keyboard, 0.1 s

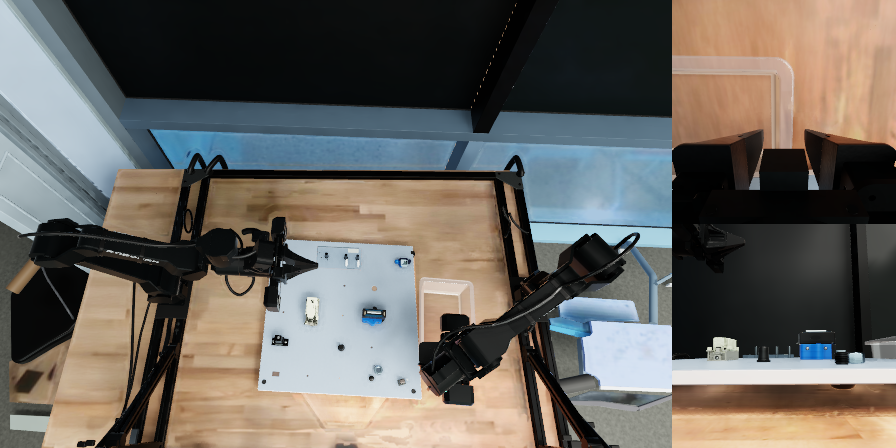R 261 1018 122, 1 100 1, -7 1 -100, 35. Camera 1079, 0 91 42, 100 0 0

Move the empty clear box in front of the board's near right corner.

> d1 x35
